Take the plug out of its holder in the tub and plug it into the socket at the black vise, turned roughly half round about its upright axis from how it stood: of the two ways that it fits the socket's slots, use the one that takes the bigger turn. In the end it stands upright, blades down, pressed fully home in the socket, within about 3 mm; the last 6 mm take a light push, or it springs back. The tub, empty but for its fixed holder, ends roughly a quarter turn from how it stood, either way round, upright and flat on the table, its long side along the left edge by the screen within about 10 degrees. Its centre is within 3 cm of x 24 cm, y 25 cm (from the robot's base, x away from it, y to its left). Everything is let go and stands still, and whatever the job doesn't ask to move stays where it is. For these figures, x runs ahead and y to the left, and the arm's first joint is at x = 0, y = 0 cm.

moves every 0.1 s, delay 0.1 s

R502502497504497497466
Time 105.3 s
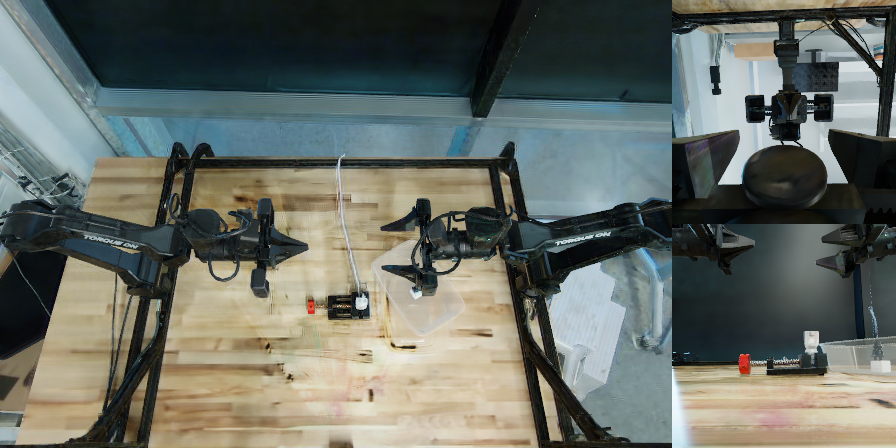C564 R521696334401513502498497400080

R505505495509494493466
R508509492513492490478
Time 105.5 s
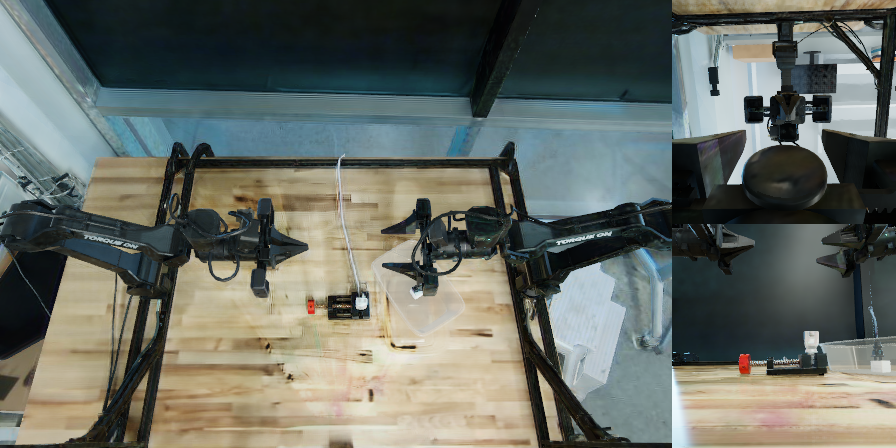C564 R522697333401517499502502400050

R510510490514491490495
R512511490515491490500
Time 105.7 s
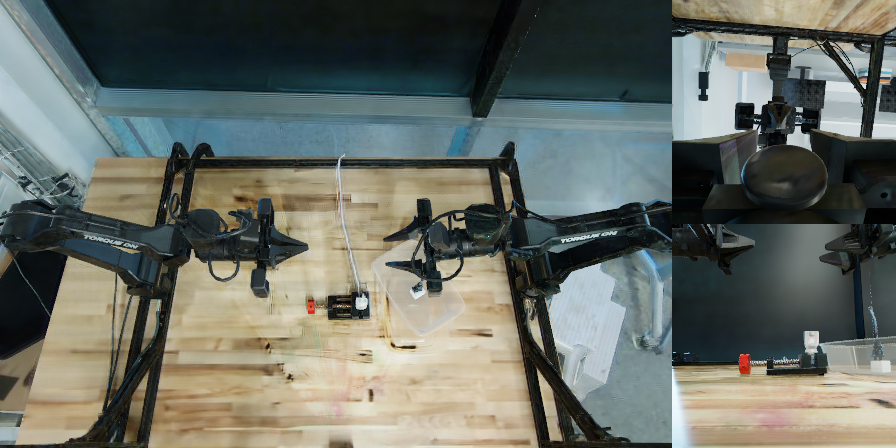C564 R524699332403522496506509401047

R512512491515490489500
R512513491515491488500
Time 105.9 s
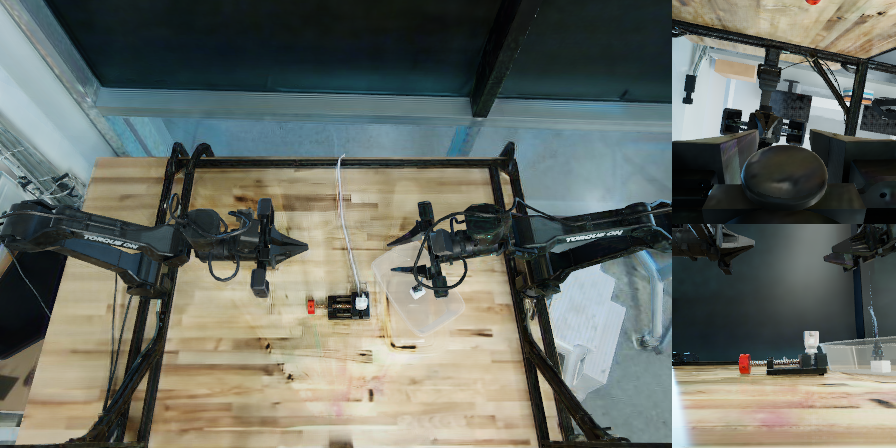C564 R526701330405530492514518403046

R512512491514491489500
R513512492514490489500
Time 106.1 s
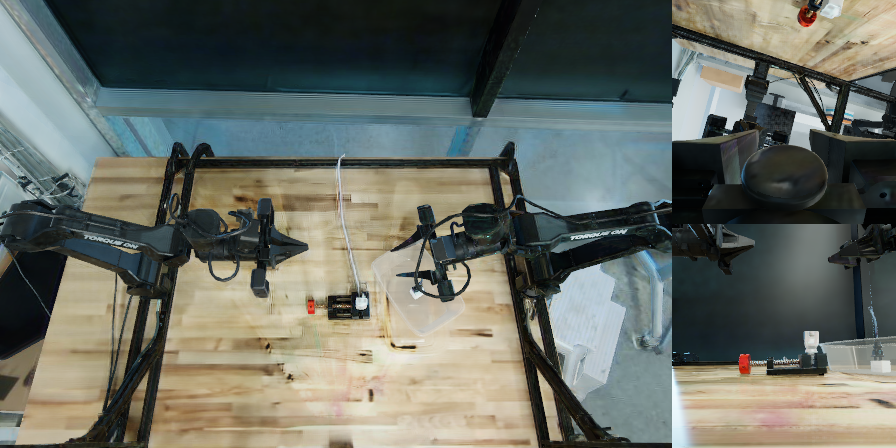C564 R528703328408538488523527406046

R513513493515490489500
R513513493515490489500
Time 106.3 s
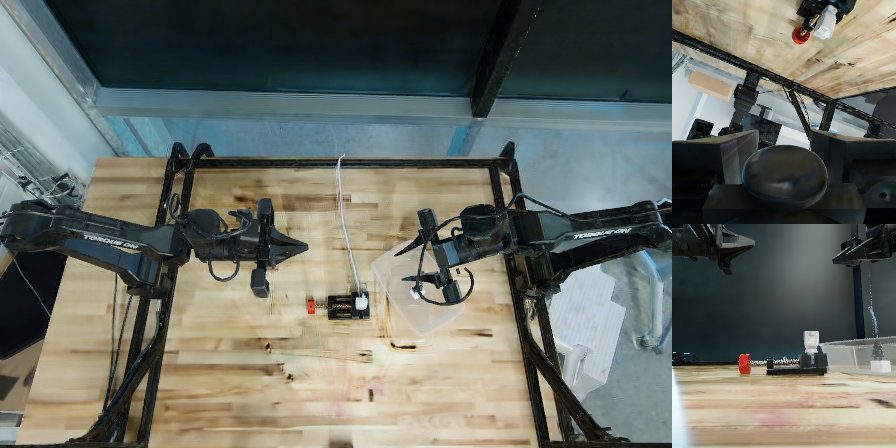C564 R531706326412546486531534411046

R512514493515490489500
R512514494515491489500
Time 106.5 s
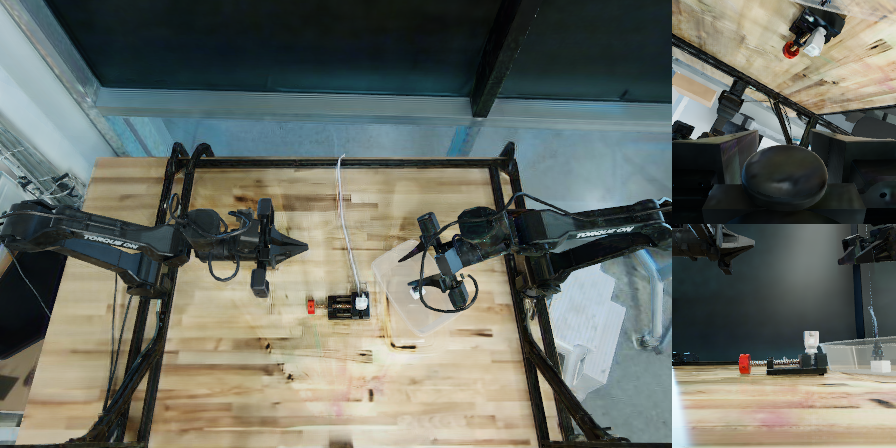C564 R534708325417554485540540418046

R512514494515491489500
R512514495514491489500
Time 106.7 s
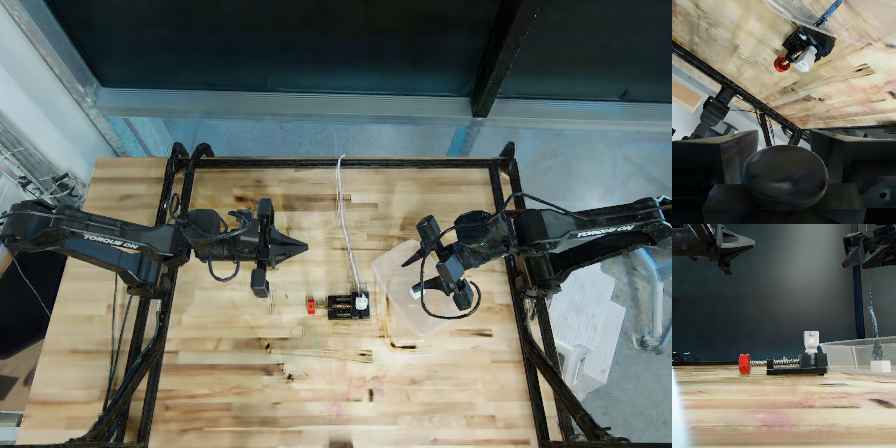C564 R536711323422561486549545425046

R512514495515490489500
R512515496515490489500
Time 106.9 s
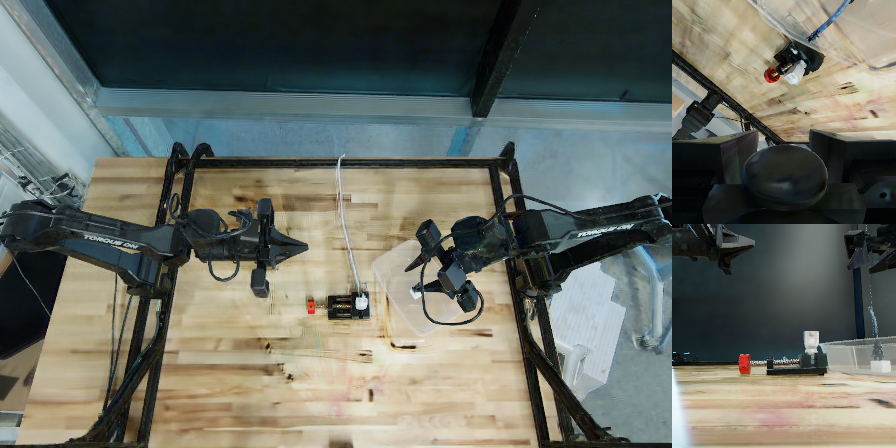C564 R539713322428568487557548433046

R512515496515490489500
R512516497515491489500
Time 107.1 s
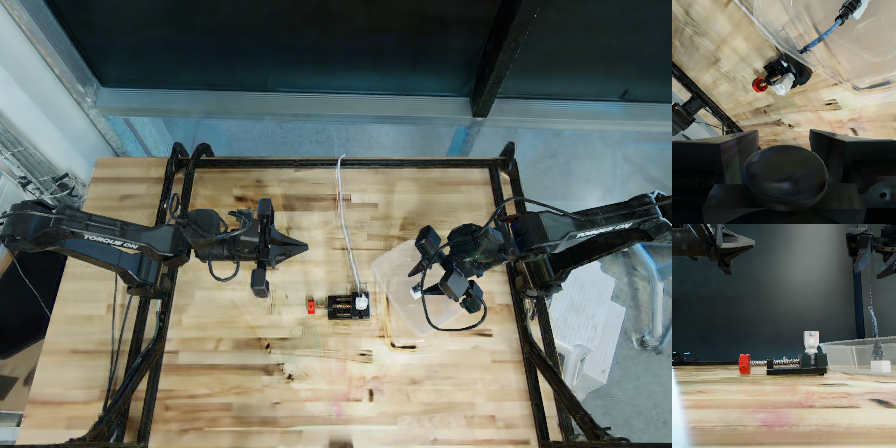C564 R541716322434574489565550443046

R511515497515491489500
R511515498515491489500
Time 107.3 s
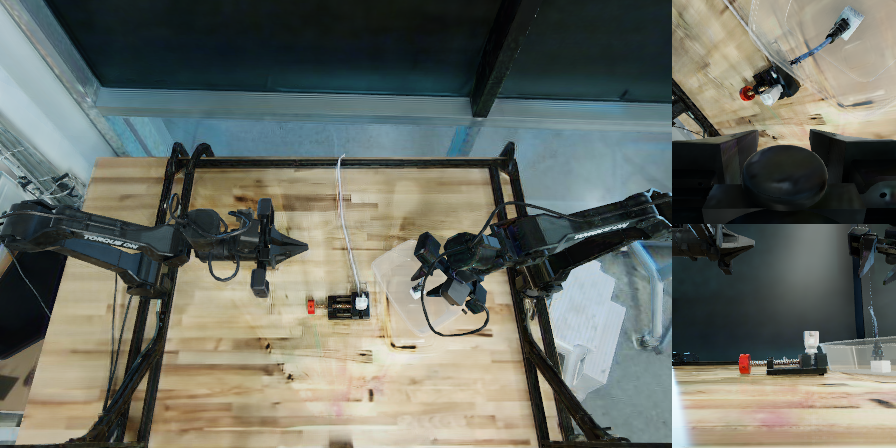C564 R544720321442581494574550455046

R511515498515491489500
R510516499514491489500
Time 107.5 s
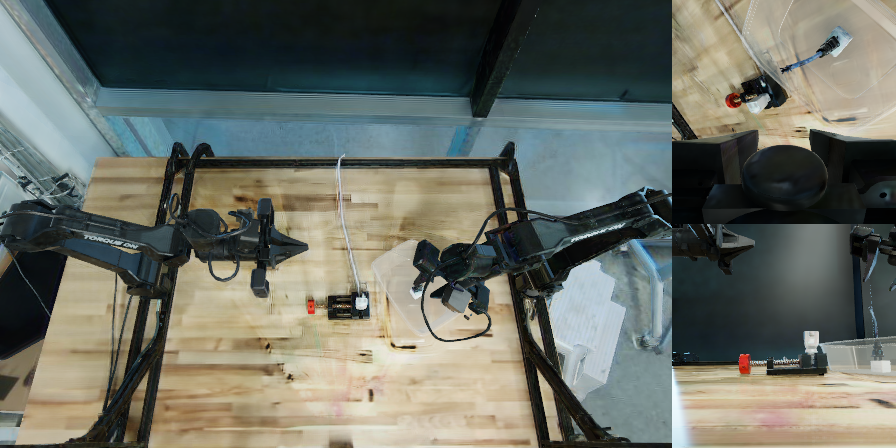C564 R546723320448586499580548465046

R509516499514490489500
R509517501515490489500
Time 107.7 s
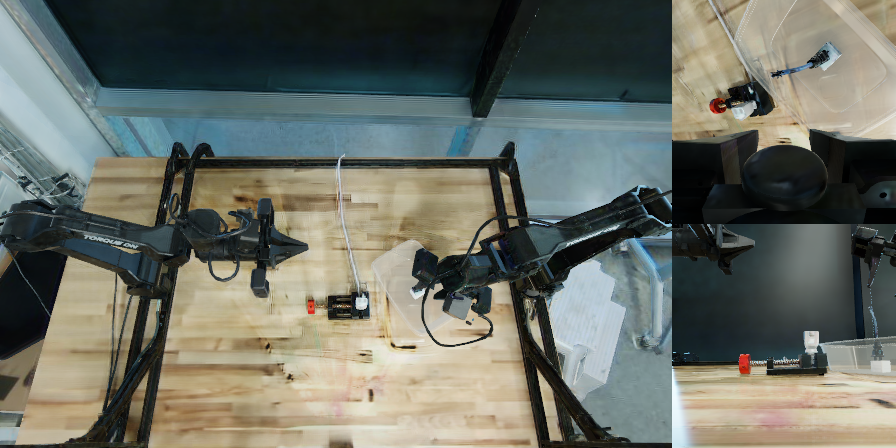C564 R548725320453588503585546472046

R509517502515490489500
R507516503515491489500
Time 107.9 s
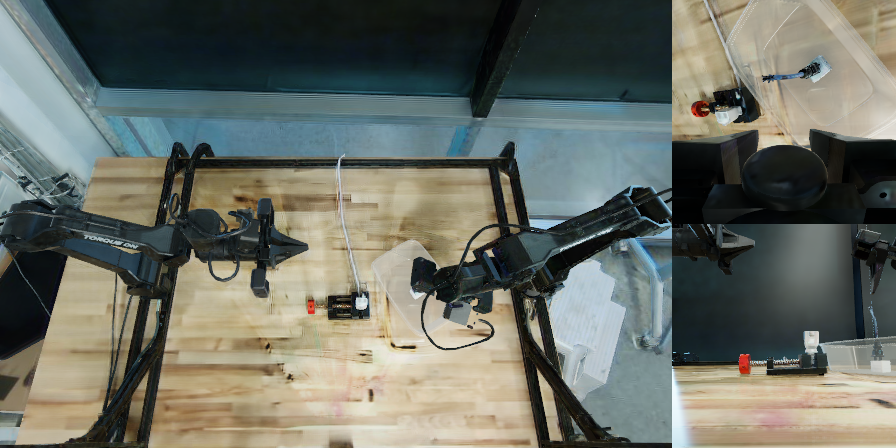C564 R550729321461592511590540486046

R505515503515491489500
R503513503515490489500
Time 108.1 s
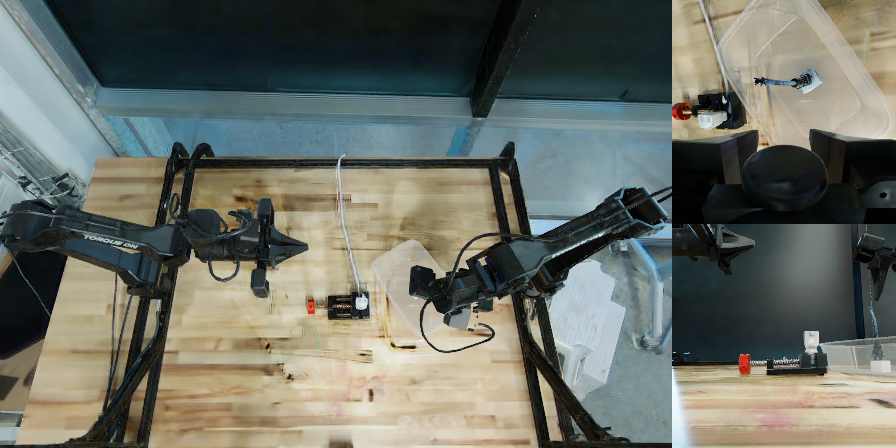C564 R551732321466593516593536493046

R503511504514491490500
R502506503509494493500
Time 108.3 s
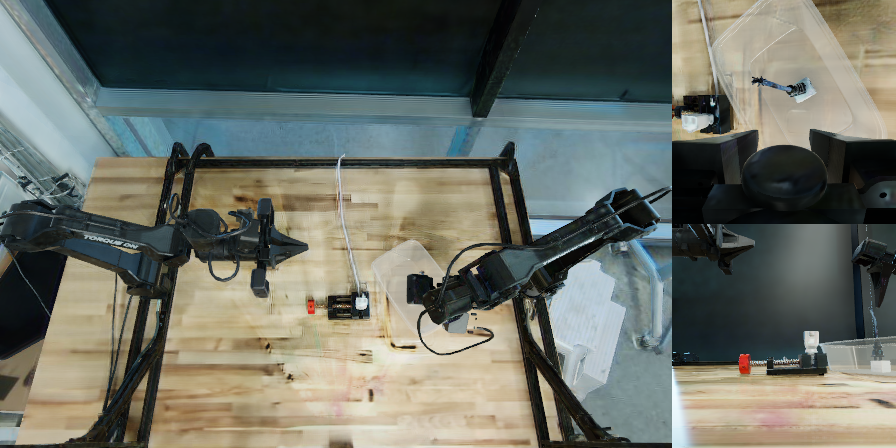C564 R551735322472593525596527505046

R501505503508495494500
R500505503509494493500
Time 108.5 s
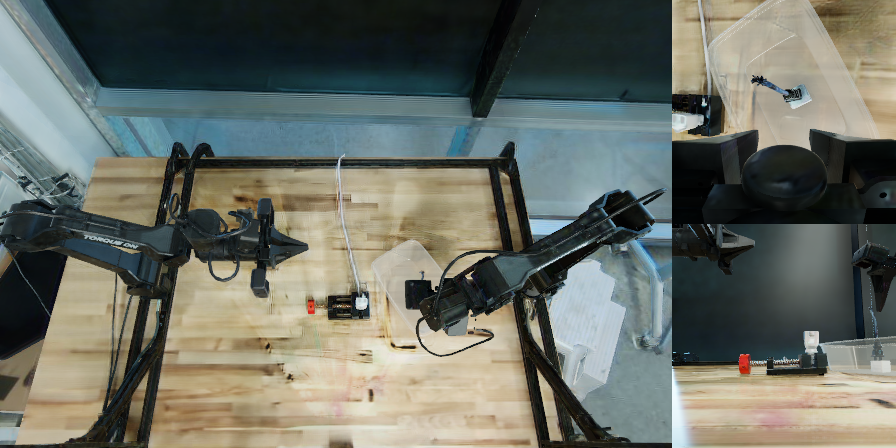C564 R552735322474593528597524508046

R501505503510493493500
R500504503511492492500
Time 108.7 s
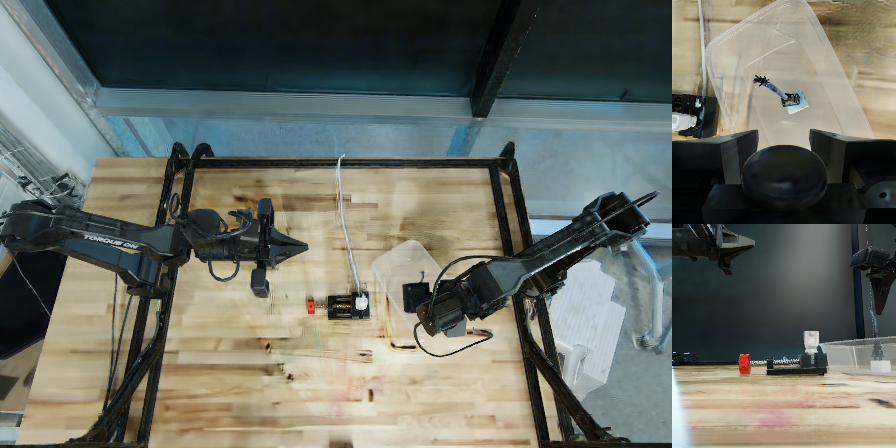C564 R552736323478592534597518515046

R500505504514491490500
R500504503513492490500
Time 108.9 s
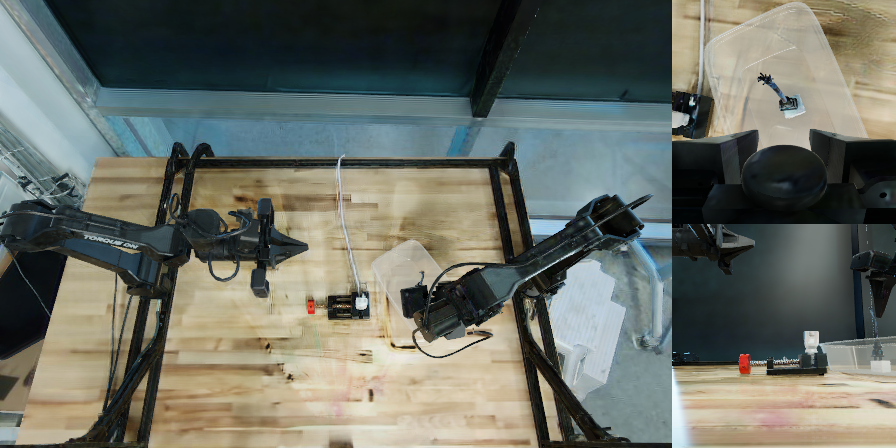C564 R551737324482590541597509522046

R500503503511493492500
R500502502506496496500
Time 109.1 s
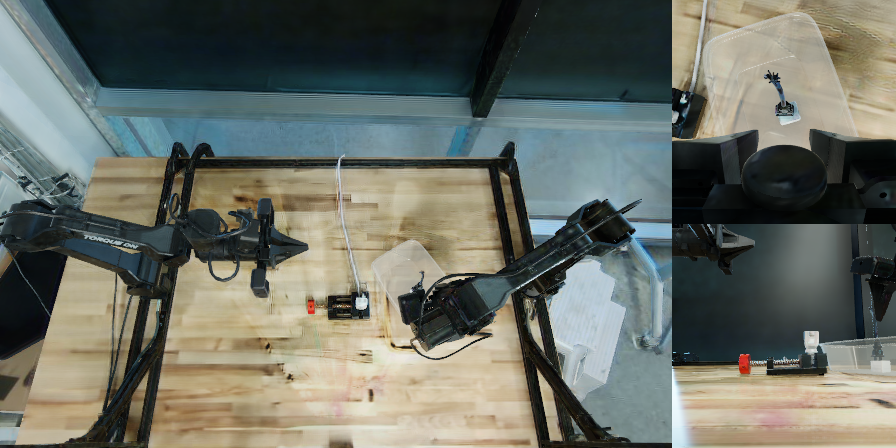C564 R552738324484588545596504526046

R501500501503498498500
hold
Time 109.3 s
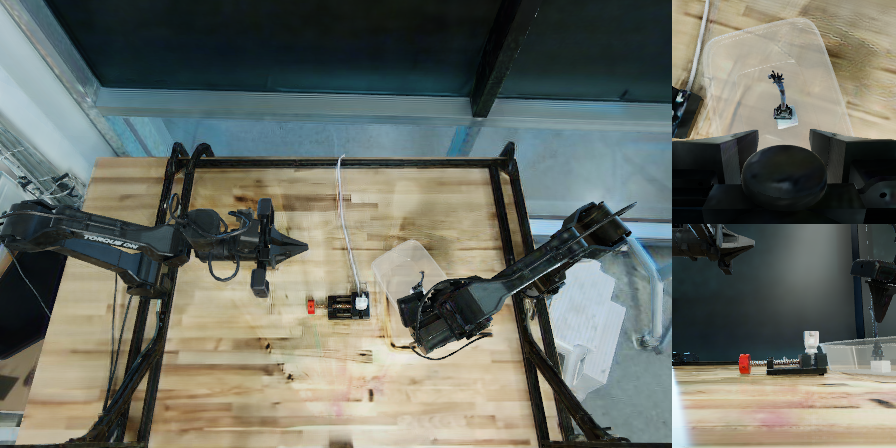C564 R551738324485586548596500529046

hold
hold
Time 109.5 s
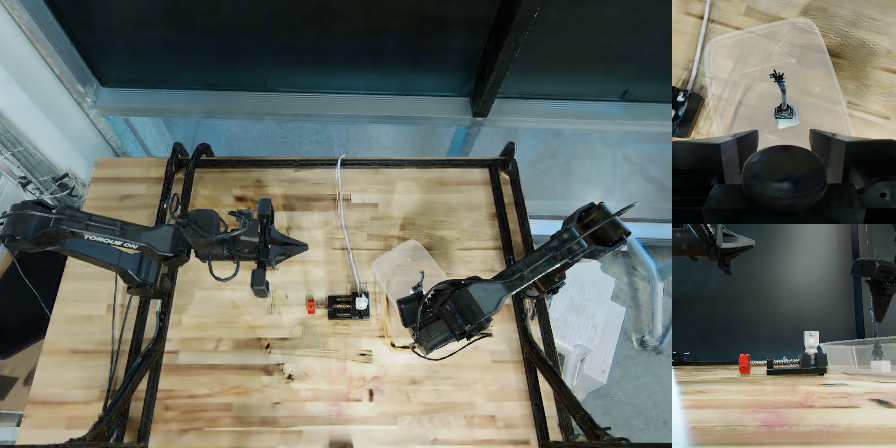C564 R551738324485586548596500529046

hold
R498511505
R495521509500501500500
R494526511
